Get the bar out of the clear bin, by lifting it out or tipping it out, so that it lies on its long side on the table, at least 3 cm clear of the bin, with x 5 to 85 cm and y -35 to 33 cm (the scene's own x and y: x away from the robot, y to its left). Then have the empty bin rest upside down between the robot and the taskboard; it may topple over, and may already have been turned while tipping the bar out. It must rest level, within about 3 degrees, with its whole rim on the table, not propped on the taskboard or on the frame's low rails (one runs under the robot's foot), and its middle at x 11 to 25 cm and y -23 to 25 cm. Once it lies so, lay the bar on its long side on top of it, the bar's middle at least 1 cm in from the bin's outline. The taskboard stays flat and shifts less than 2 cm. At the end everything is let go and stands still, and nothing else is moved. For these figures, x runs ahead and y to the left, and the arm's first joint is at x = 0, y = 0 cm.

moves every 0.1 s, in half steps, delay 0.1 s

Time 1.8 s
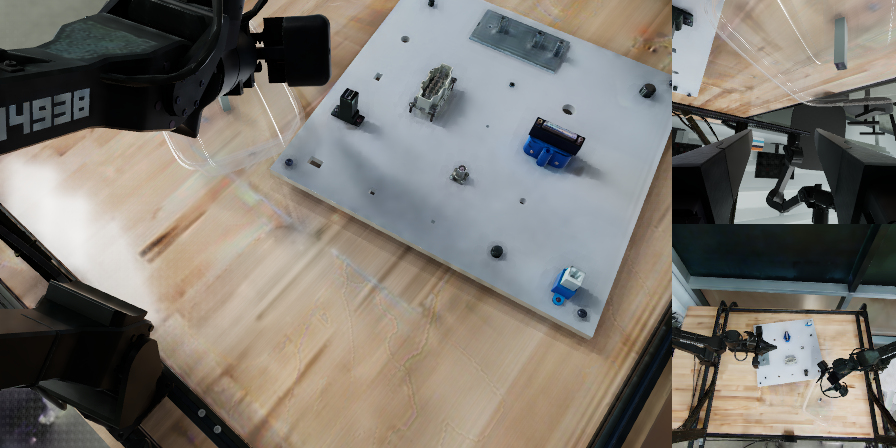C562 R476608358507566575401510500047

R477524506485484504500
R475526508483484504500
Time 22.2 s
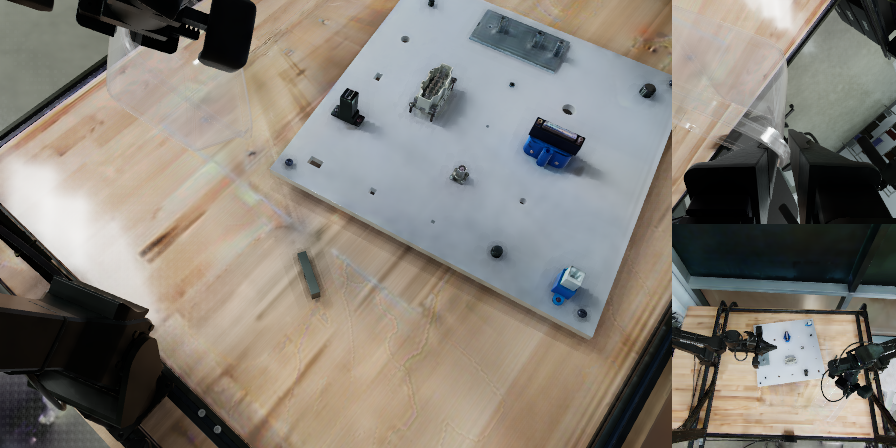C562 R451590347449574544416447492006

R501480502477516529494
R501482502477518529494
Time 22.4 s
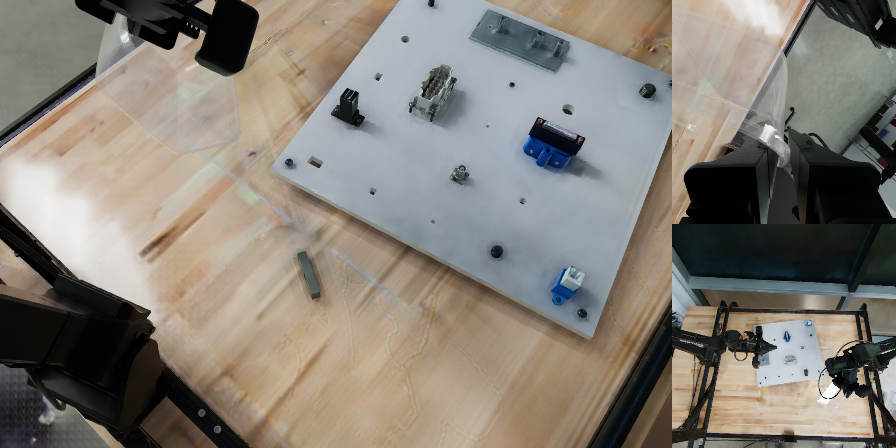C562 R451588347444572541421438501006

R501484502477518529494
R503488500479518528494
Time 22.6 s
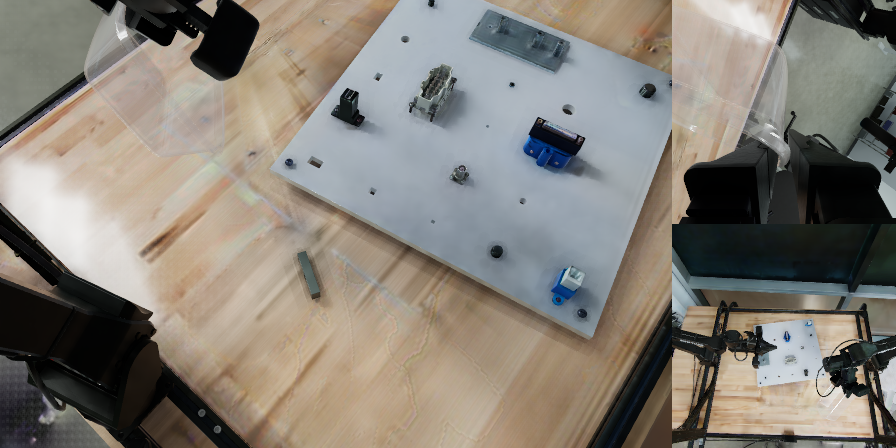C562 R451586347439570539428431511006

R503490500479518528494
R501490502479516528494
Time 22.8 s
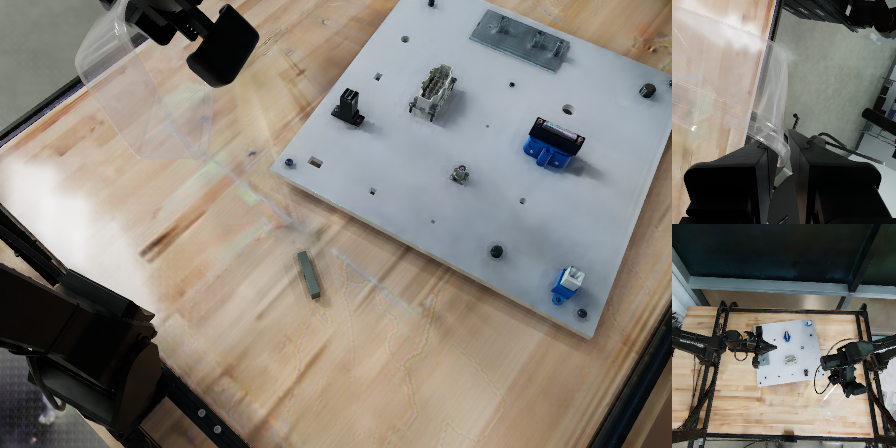C562 R451585347435566538436426521006

R501492502477516529494
R503492500478518526494
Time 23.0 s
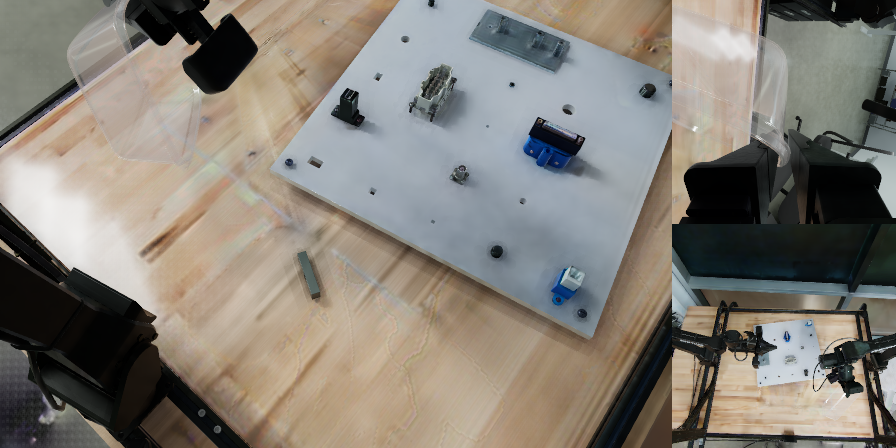C562 R451585347431563536445422531006

R504494502478518526494
R503498503477518529494
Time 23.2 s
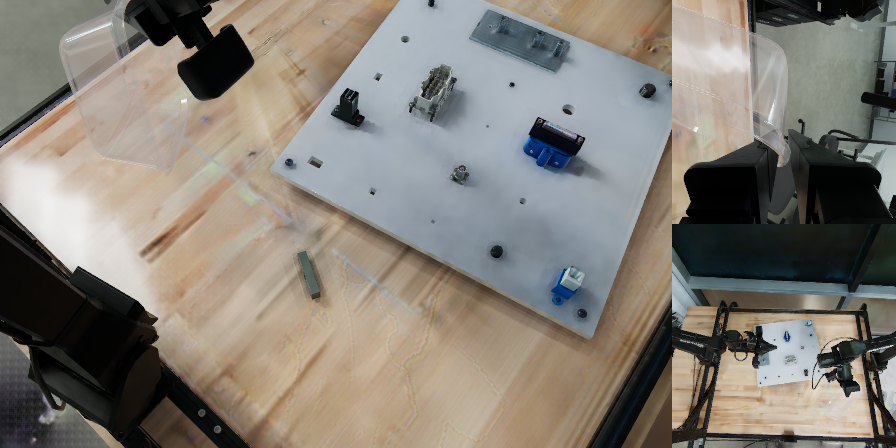C562 R452584347428559536455420540006

R501500502477518529494
R503502500479516528494
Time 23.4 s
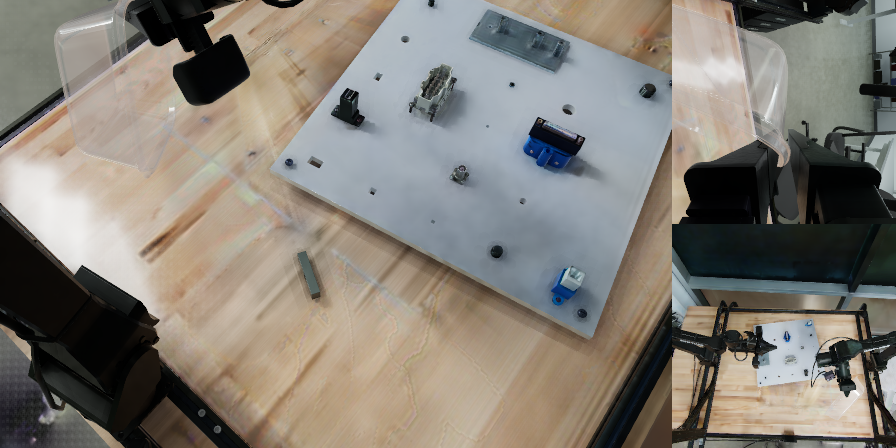C562 R452584347424555536466420549006

R503502500479516528494
R503506500477516529494
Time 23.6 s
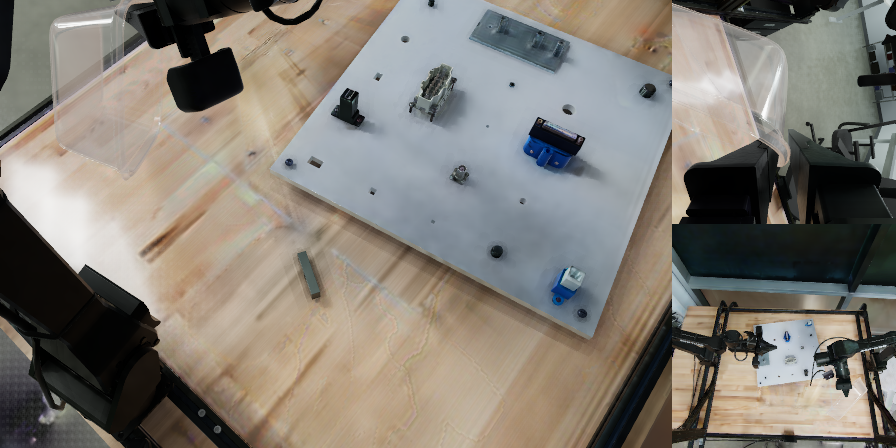C562 R452584347421550537476421557006

R502506499476518528494
R502510499476516528494
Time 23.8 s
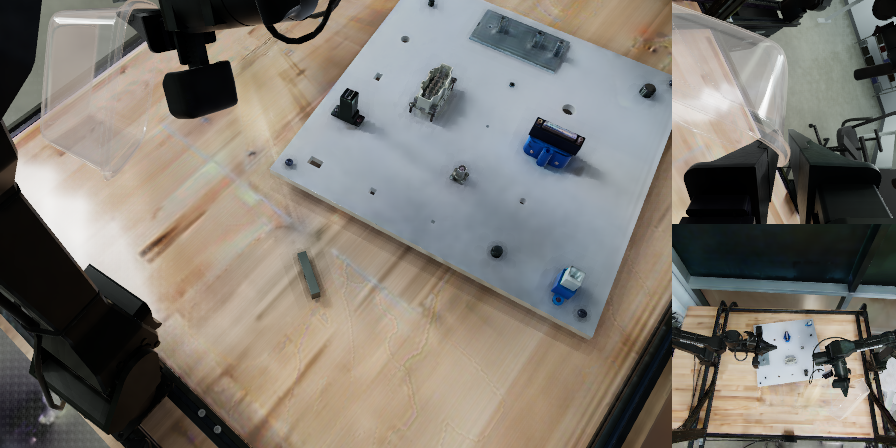C562 R452585347419545537488424564006

R503514500479516528494
R504518502477516529494
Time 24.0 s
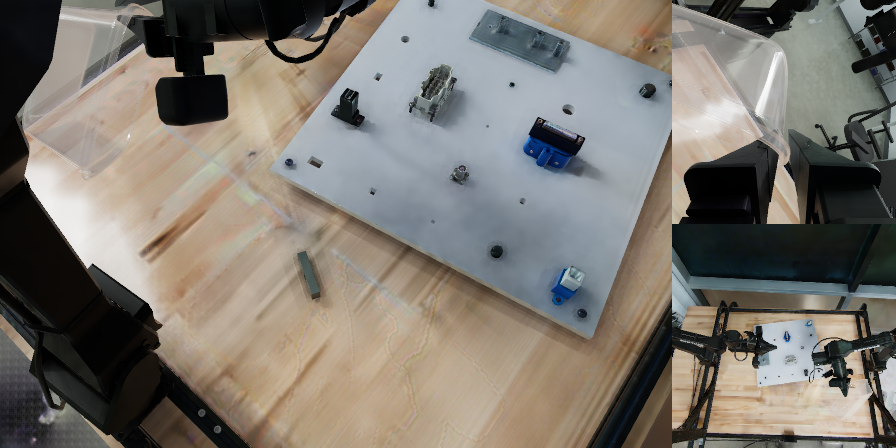C562 R452586347417540538499429571006

R503520500477516529494
R503524500477516529494
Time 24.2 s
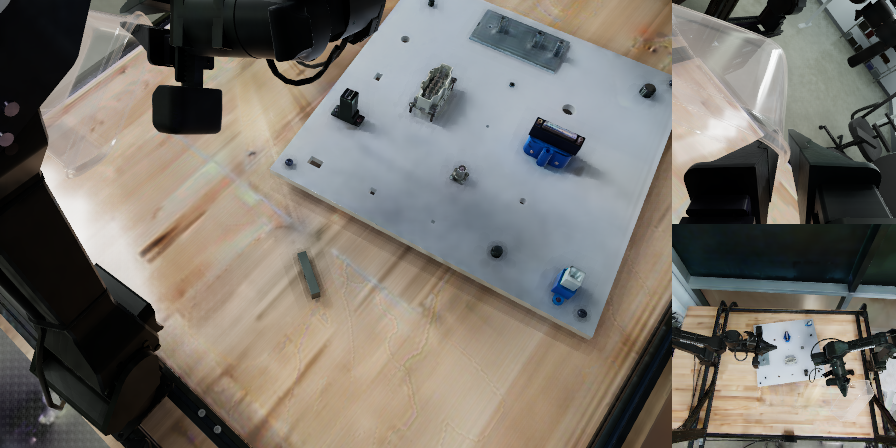C562 R452588347415535540509436576006

R503528500477516529494
R503538500476516528494
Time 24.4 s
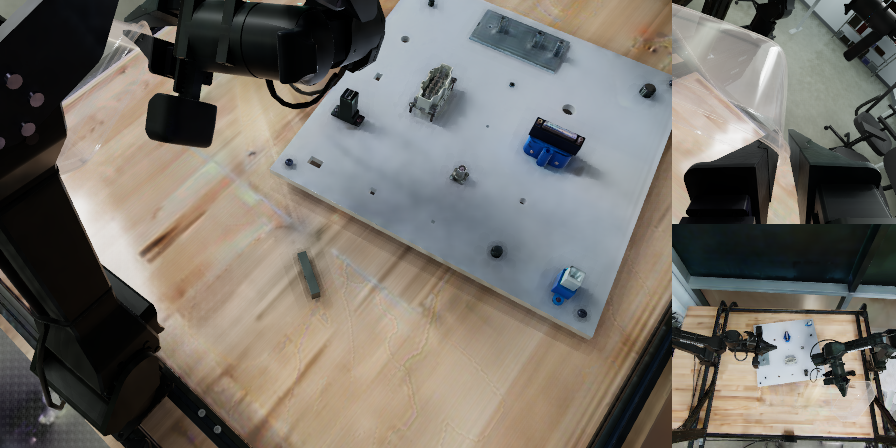C562 R452591347414530542520444580006

R501542502478516526494
R501528502486510517494
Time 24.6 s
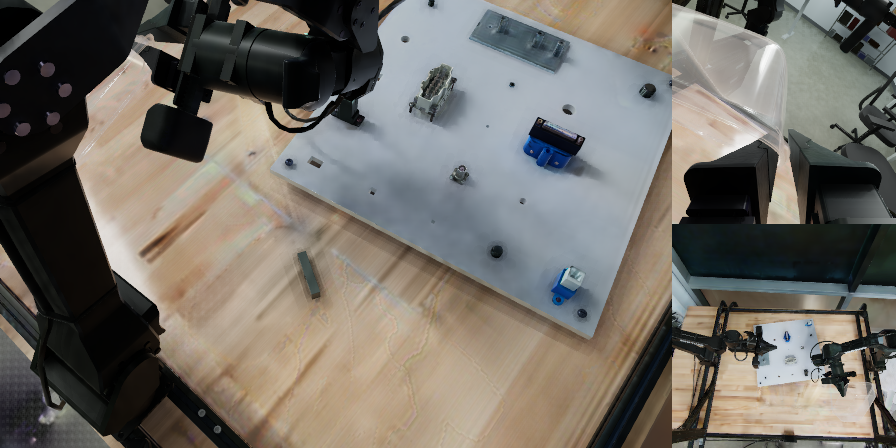C562 R452594346414525545530453583006

R501522502492506512494
R501524502495504509494
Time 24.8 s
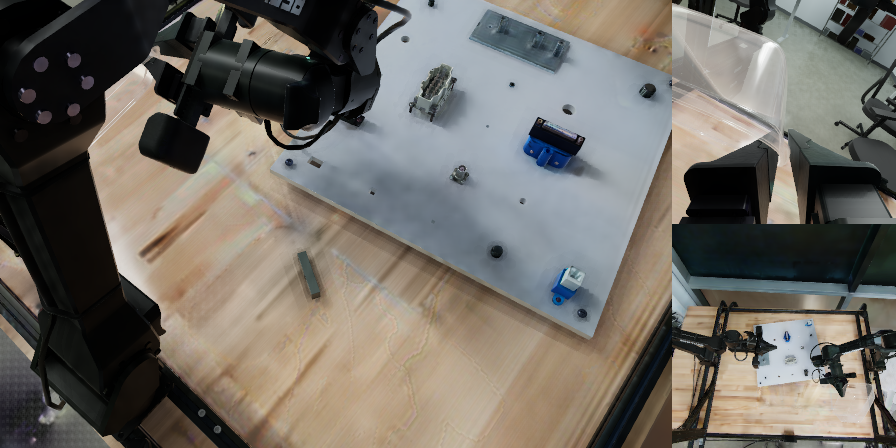C562 R452597346414522546535459584006

R501526502494504508494
R503520500495504507494
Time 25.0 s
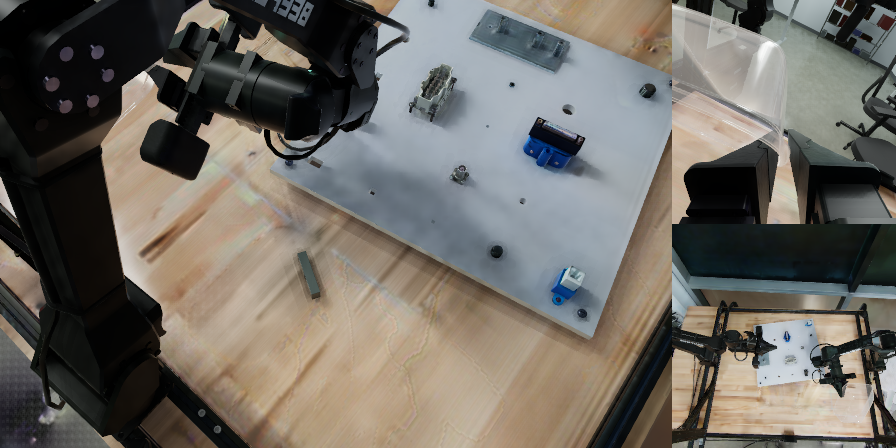C562 R452600346414521547537461585006

R501516502497504505494
R501514502498502504494
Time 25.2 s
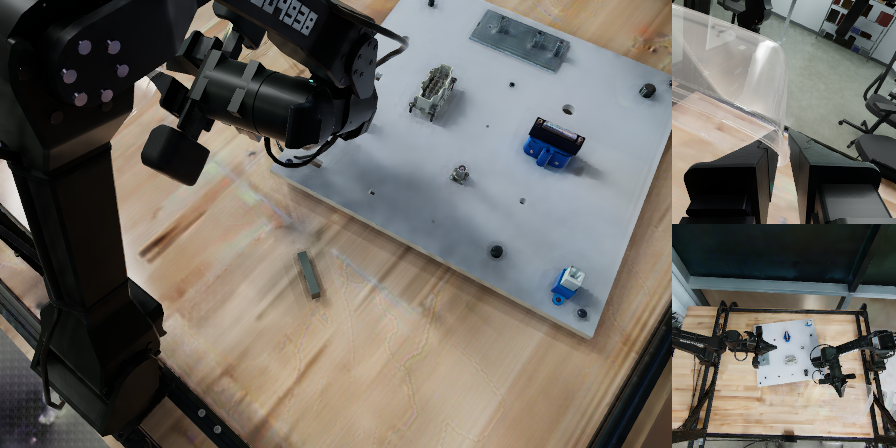C562 R452602346414520548539464585006

R501512502498502504494
R500510500495502504494
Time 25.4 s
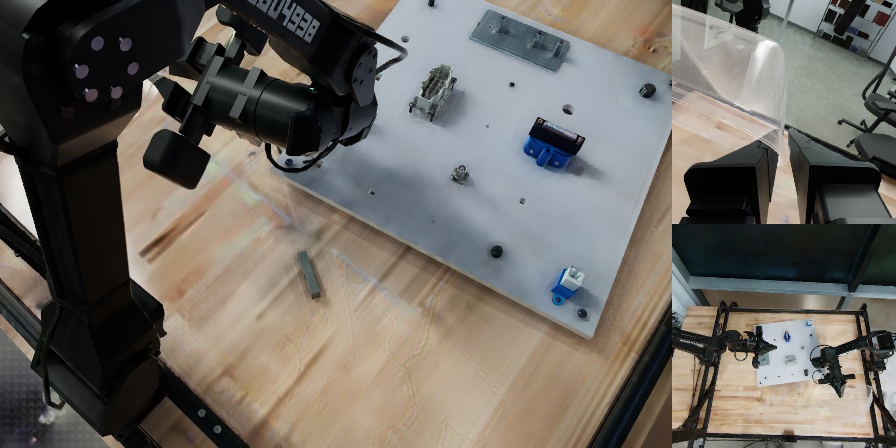C562 R453603346414519548540465585006

R501510502495502504494
R501510502
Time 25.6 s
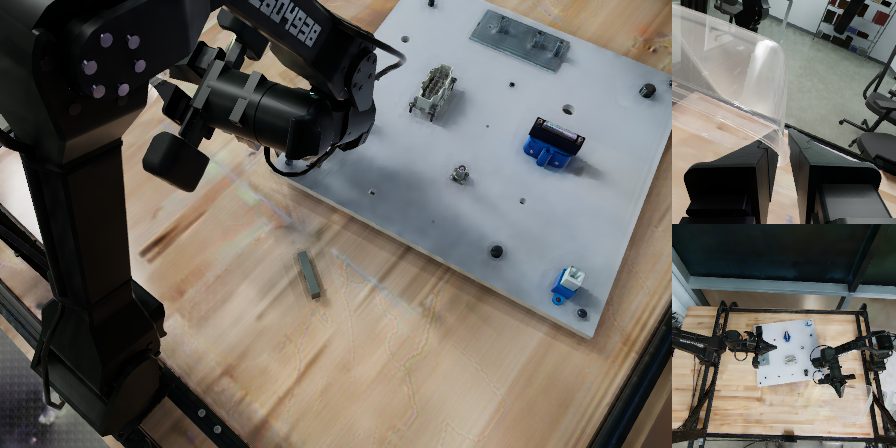C562 R452604346414518548541467585006

R500506500
hold
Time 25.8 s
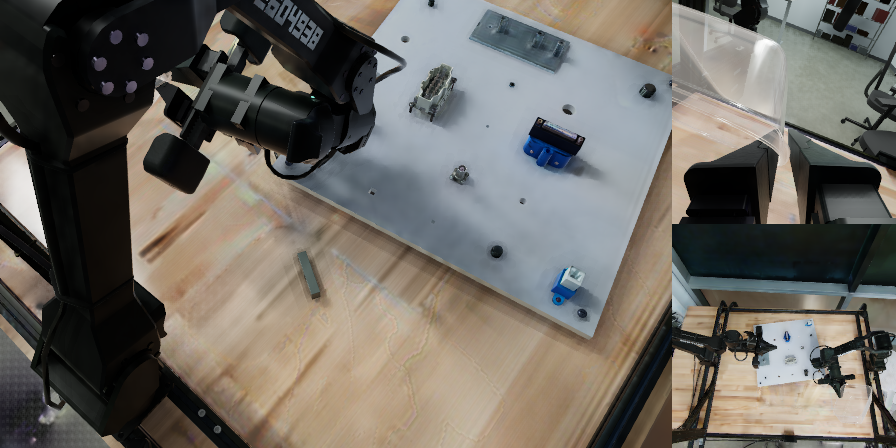C562 R453605346415518549542469585006

hold
hold
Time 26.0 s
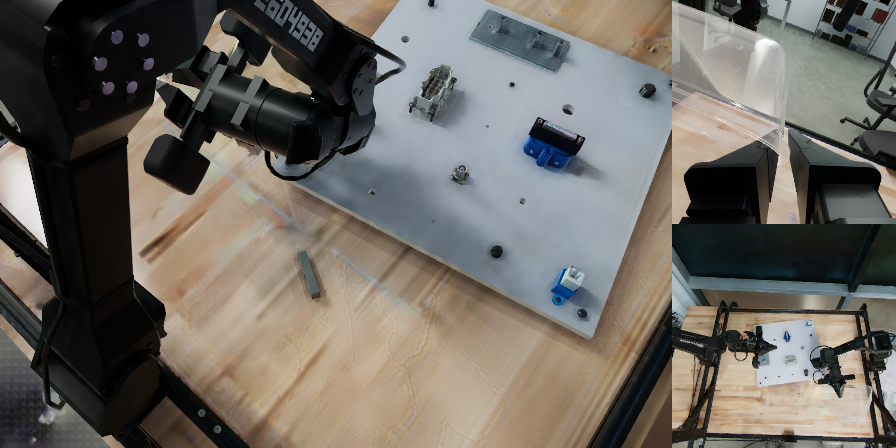C562 R453605346415518549542469585006

R501500502500500500517
R501500502501500502517
R500500500500500500513
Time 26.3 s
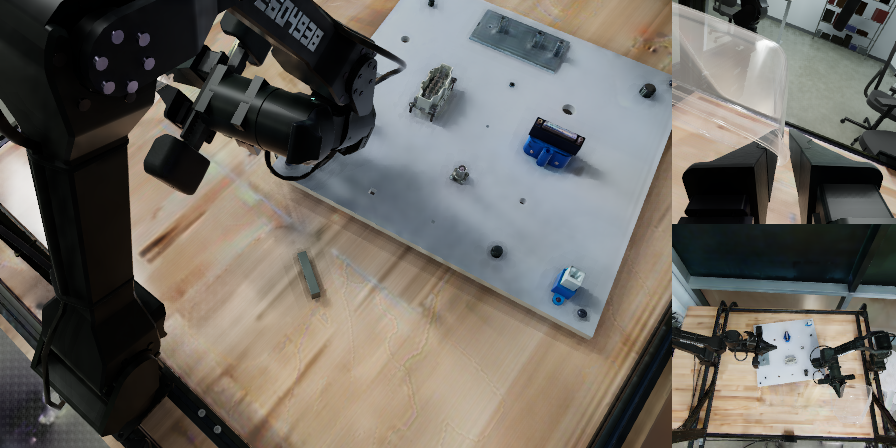C562 R453605346415518549542469585014

hold
hold
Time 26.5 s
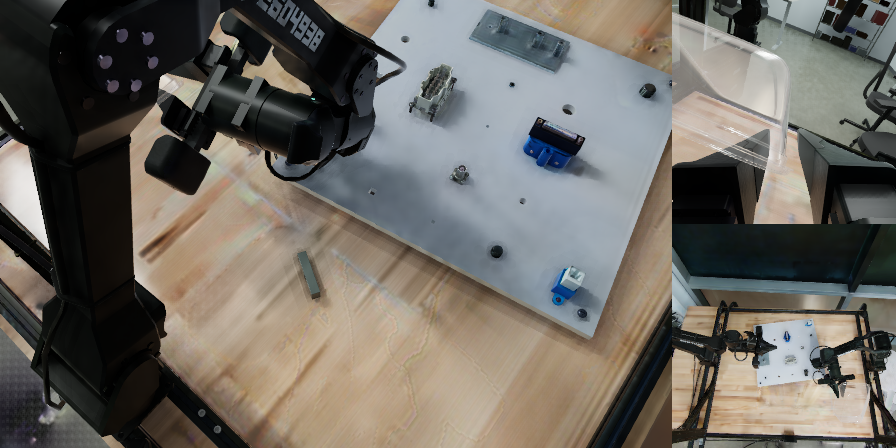C562 R453605347415518549542468585021

hold
hold
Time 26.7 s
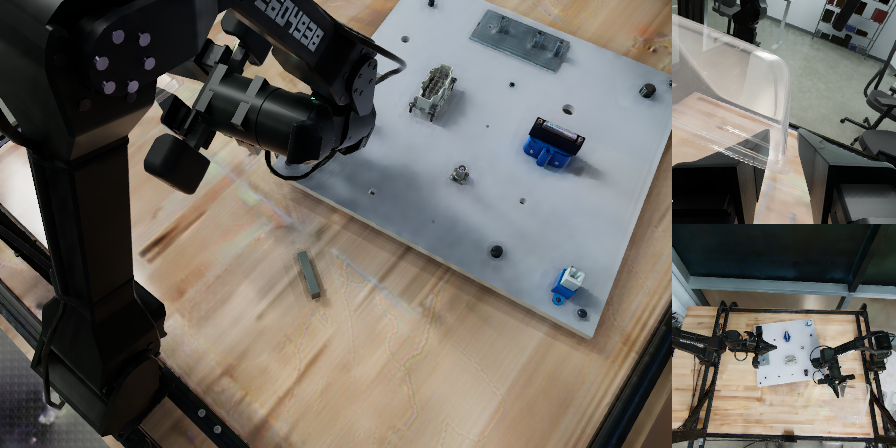C562 R453605347415518549542469585021

R510508500492510496500
R517514499486518493500
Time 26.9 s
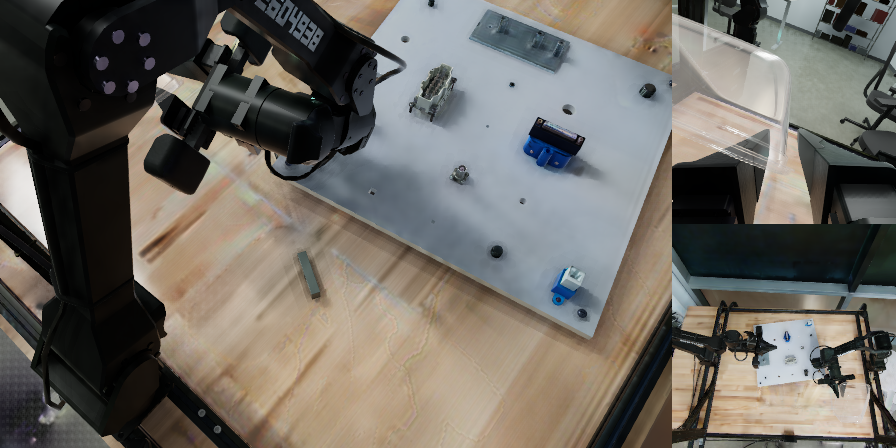C562 R453605346415518549543469585021

R523522497478524489500
R523524494475526489500
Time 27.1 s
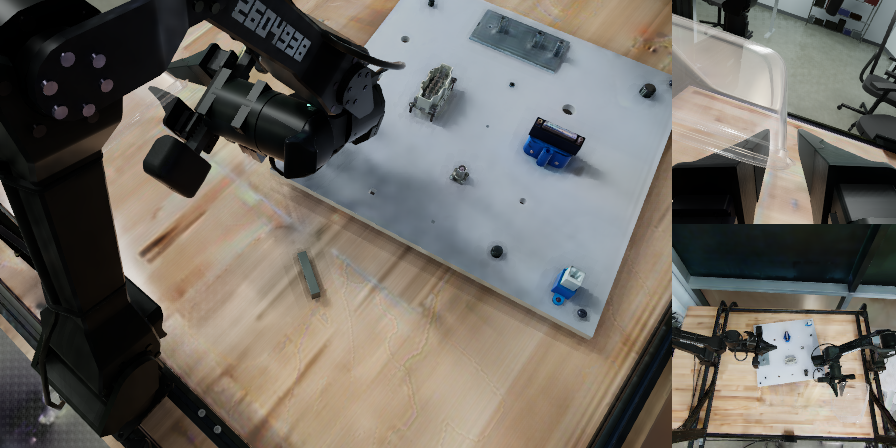C562 R455607346419524554548473584021

R527526488473528489511
R528526487473530489511
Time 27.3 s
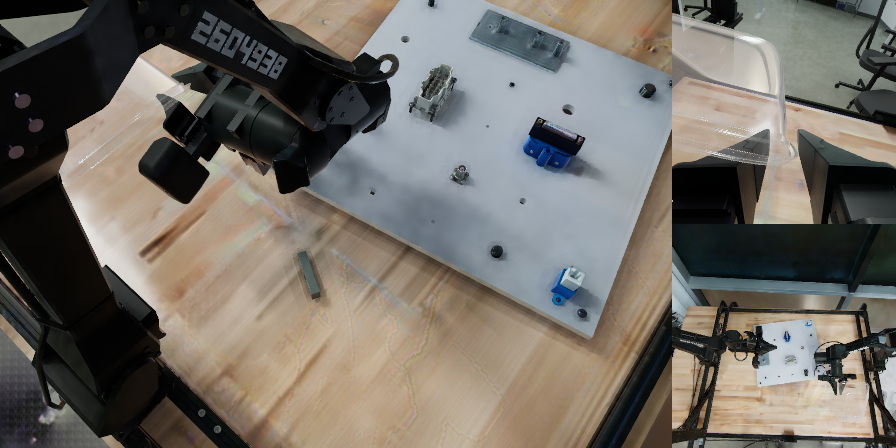C562 R457609345425532558554479581023

R527524483471528490514
R527524483470528491508
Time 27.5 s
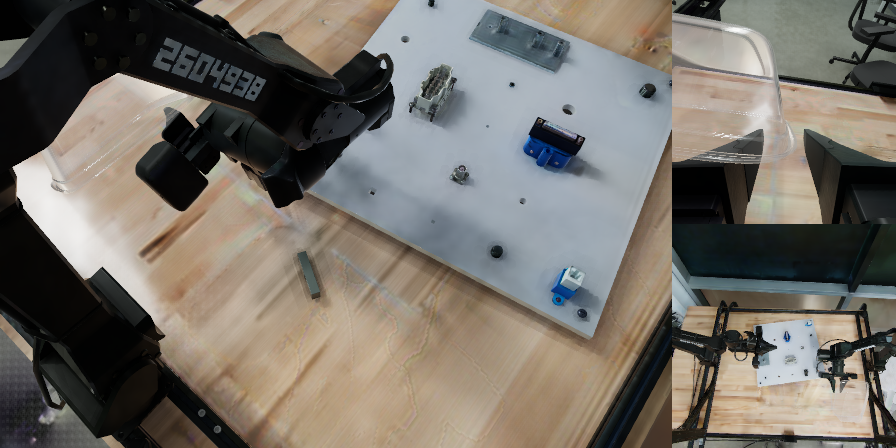C562 R459612344433541562561484577033

R529522479470528491511
R527524473470528491507
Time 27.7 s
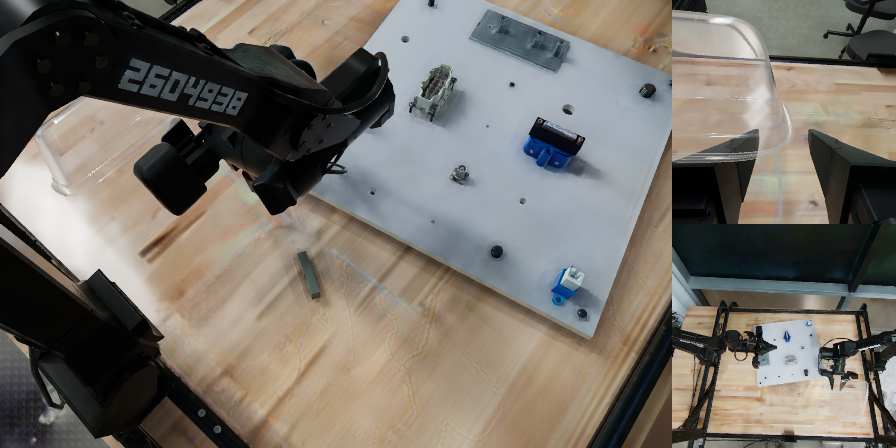C562 R462614342440549563568491573040

R530522470470526491500
R527522467468526493500
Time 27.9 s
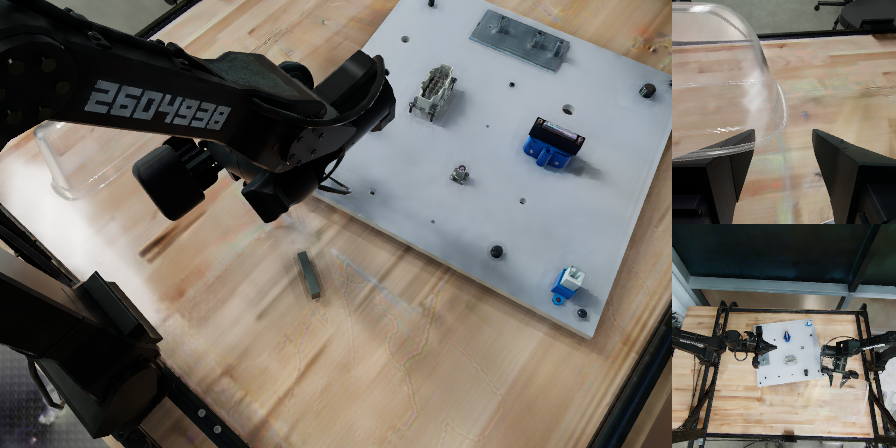C562 R465616339447558562574496567045

R531518462466524494500
R533518455466524494500
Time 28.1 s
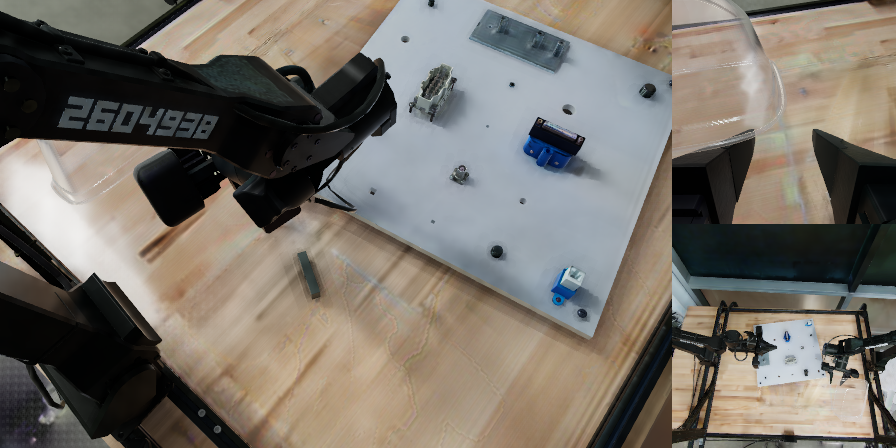C562 R467618336454566560580501560045

R539512447465520492500
R540508438465516492500
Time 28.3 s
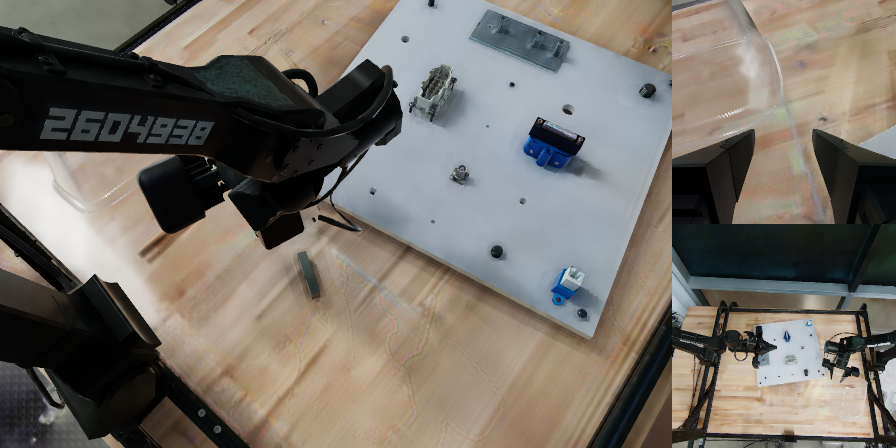C562 R471620331459573554584506554045

R528504459476510496500
R525492458482502497500
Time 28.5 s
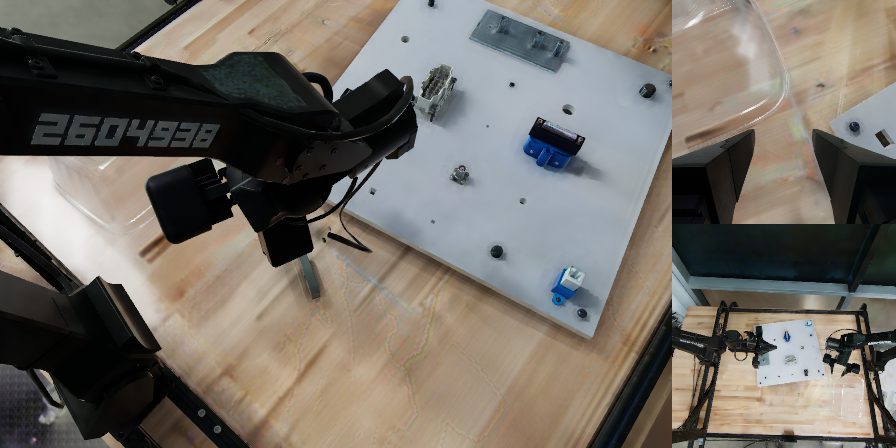C562 R474620326463580548587511549045

R533482455482500494500
R532482450482500494500
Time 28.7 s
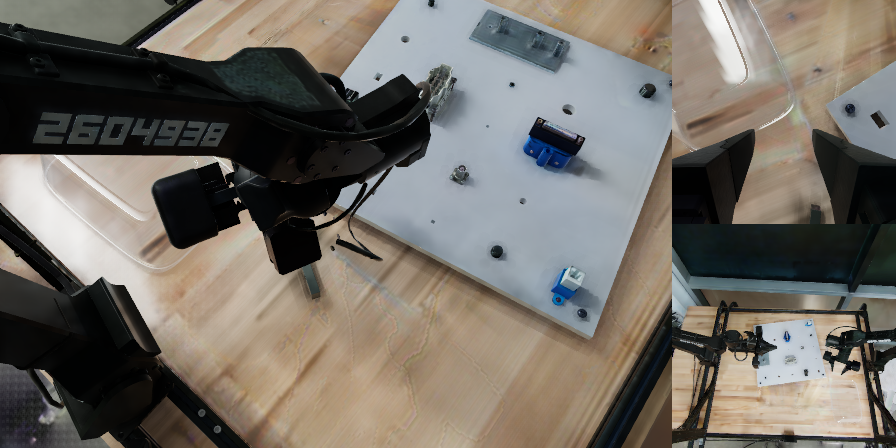C562 R477619322465583544587512548045

R517490470489500496500
R524470467492494496500
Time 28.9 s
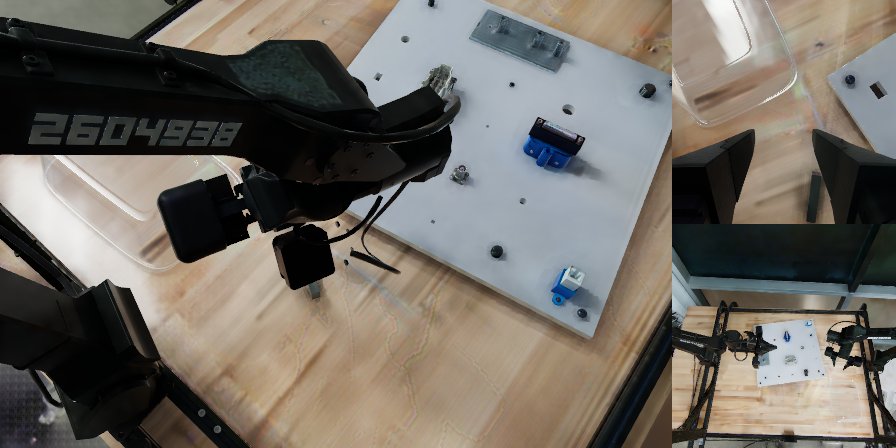C562 R479617317466586538587513547045

R536450449488488495500
R525462461492490496500
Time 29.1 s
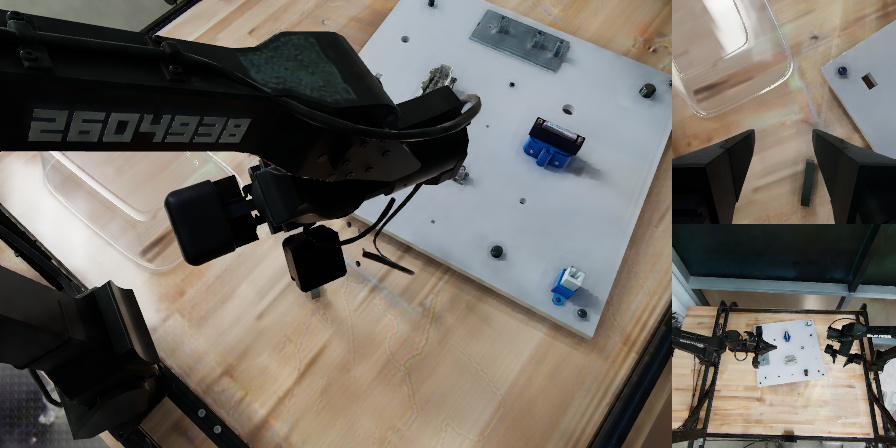C562 R482614314467587536586513549045

R507488486
hold
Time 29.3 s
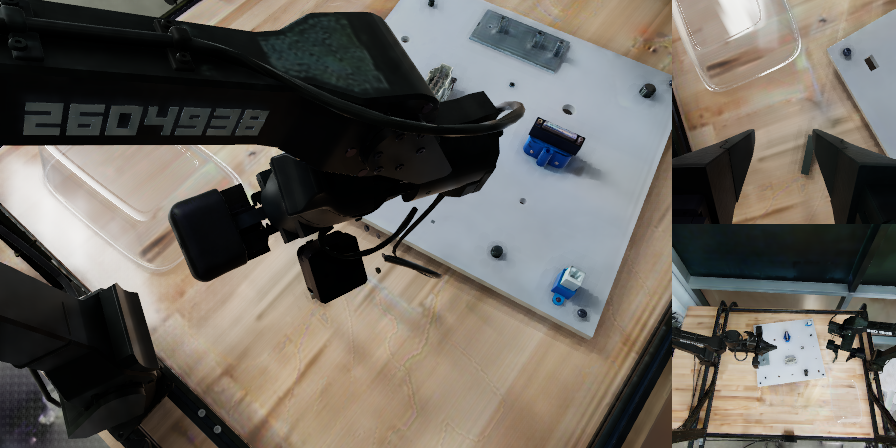C562 R484611311466589532585514552045

hold
hold
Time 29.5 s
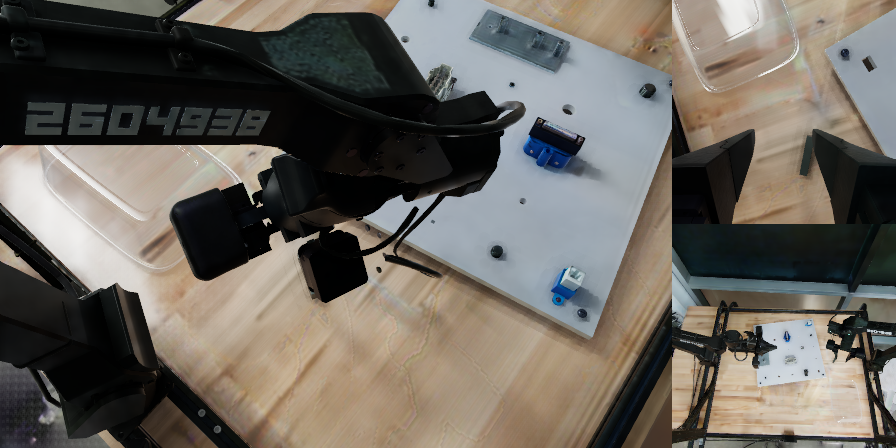C562 R484611311466589532585514551045

hold
R514526491501510494500
R527552483503518487500
R532560479504522486500
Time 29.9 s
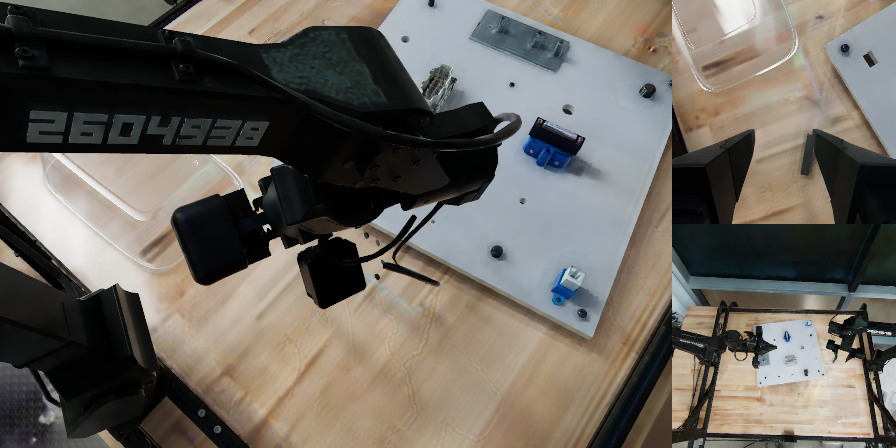C562 R486614310469589534587512548045

R527558483503516487500
R523554487502512490500
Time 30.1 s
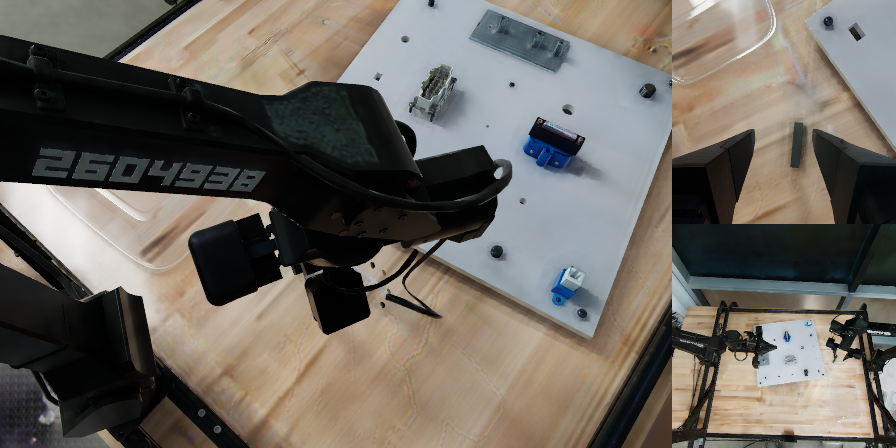C562 R489620308476590537591507542045

R517548489499508493500
R516538492499508493500
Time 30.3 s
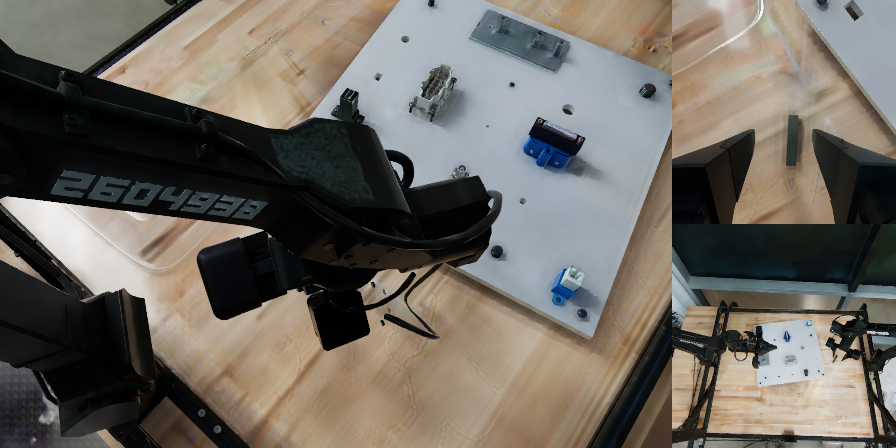C562 R491625307481590538592504539045

R511526494501506494500
R505522496
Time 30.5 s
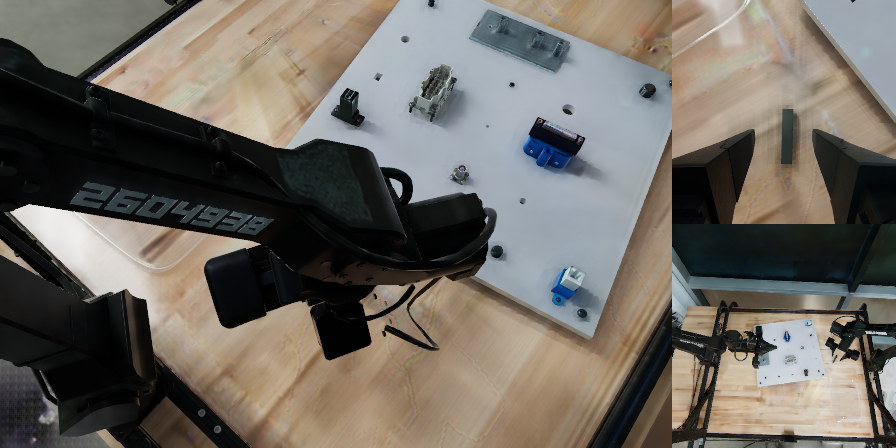C562 R492629306483591538593502537045

R504520499
R503518500500500497500
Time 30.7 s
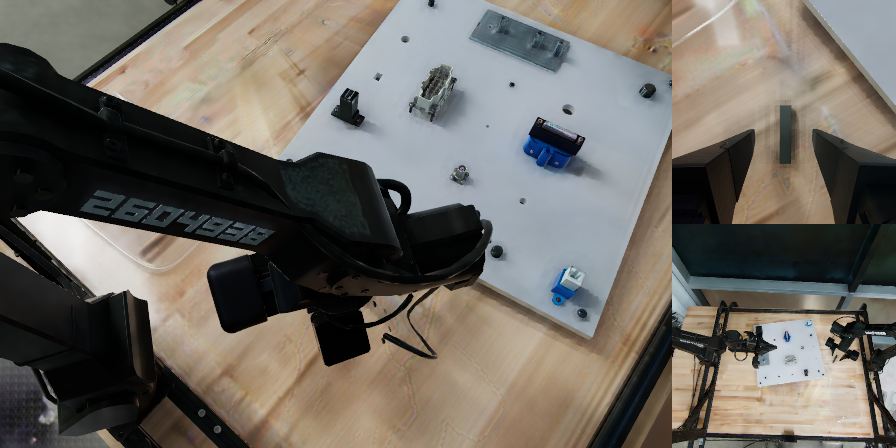C562 R492631305484591539594501535045

R503514500
R503512500500500497500
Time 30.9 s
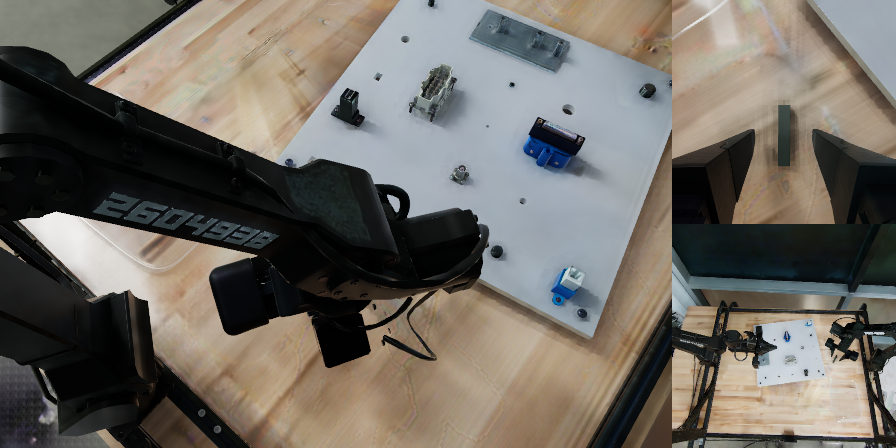C562 R492633306485591539594500535045

R502512499
R500512497502502499500
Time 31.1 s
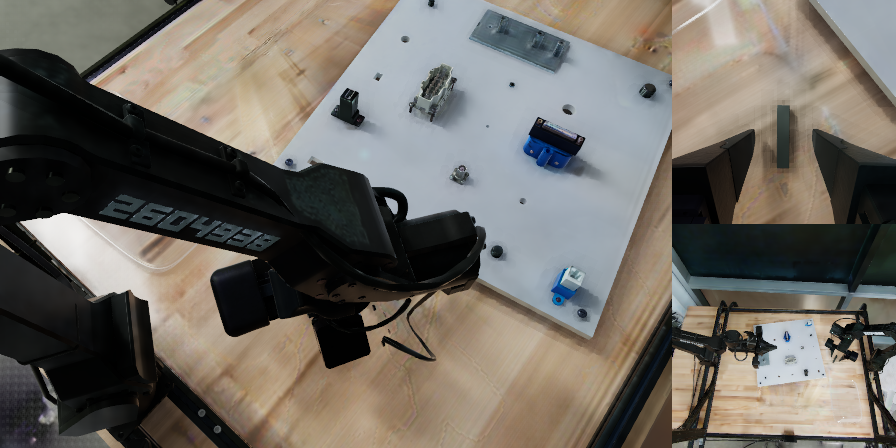C562 R492634306486591539594499535045

R502512499
R500506500
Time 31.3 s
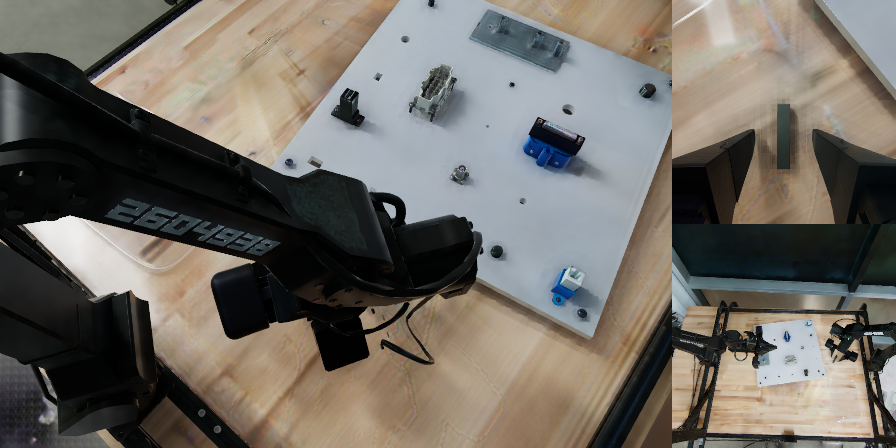C562 R492635305486591539594499535045

hold
hold
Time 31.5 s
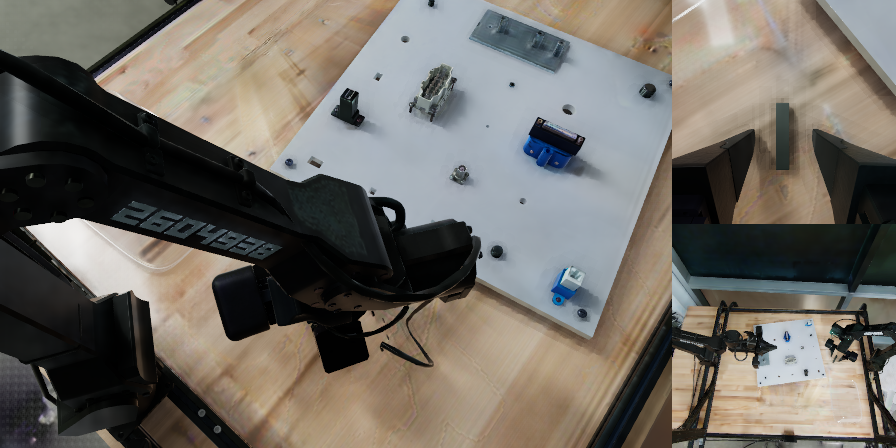C562 R493635305487591539594499534045

hold
hold
R503500500499500498460
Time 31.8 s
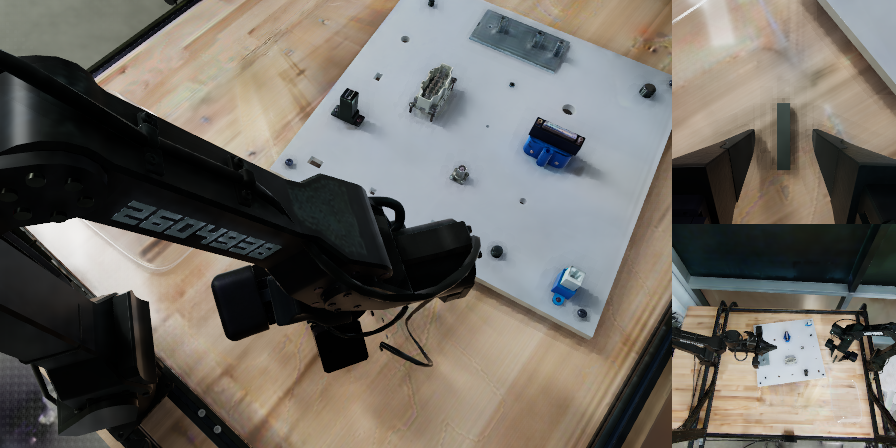C562 R492635305487591539594499535045

R501500502499500498460
R500500500500500500467
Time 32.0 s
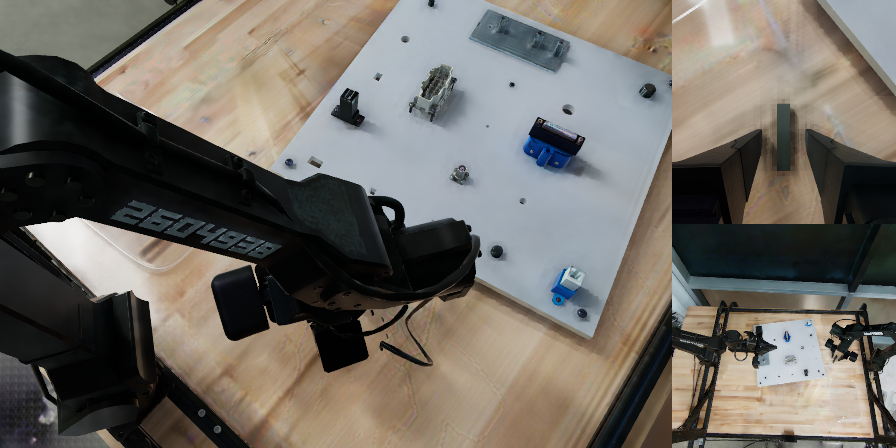C562 R492635305487591539594499535023

R499500498500500500487
R500500500500500500491
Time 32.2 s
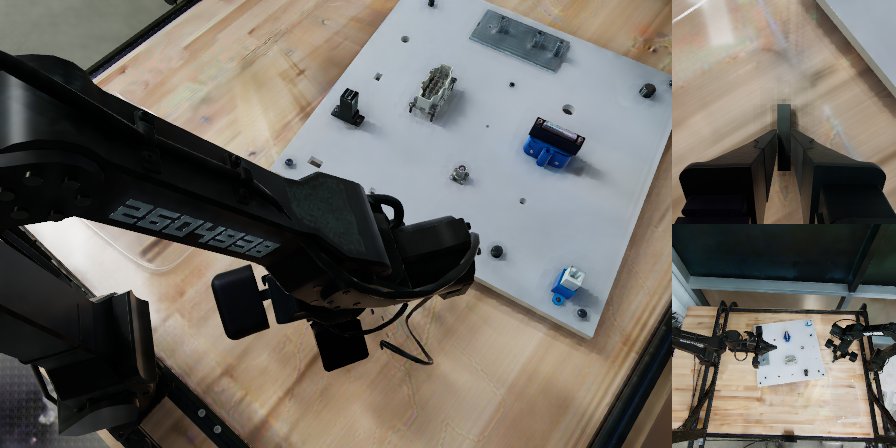C562 R493635305487591539594499535010

R500502500500500500491
R500500500500500500491
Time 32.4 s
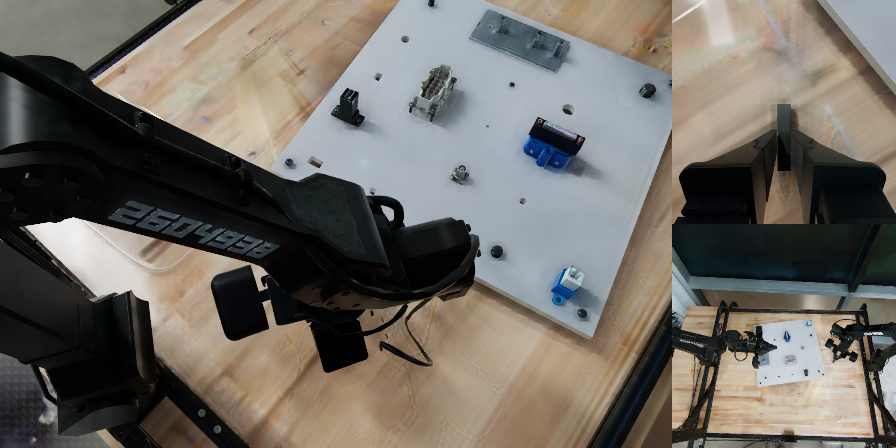C562 R492635305487591539594499535010

R492464506
R483428514
R461418532499492496491
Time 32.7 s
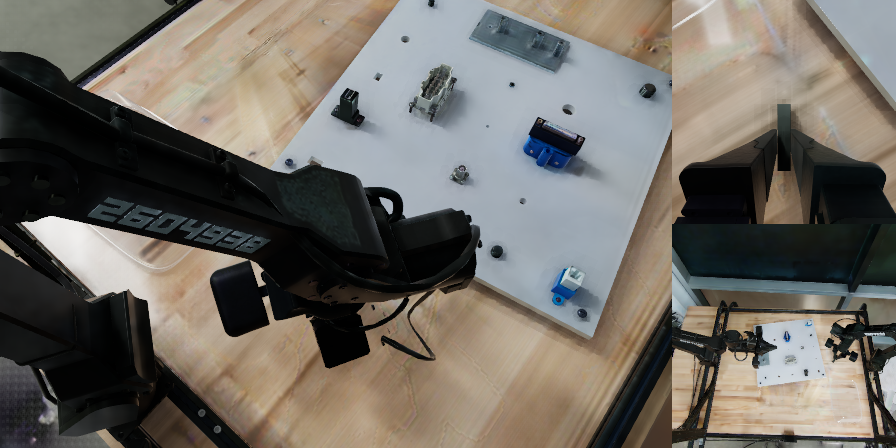C562 R492631306487591539594498535010

R444428546499486496491
R440452547500480497491
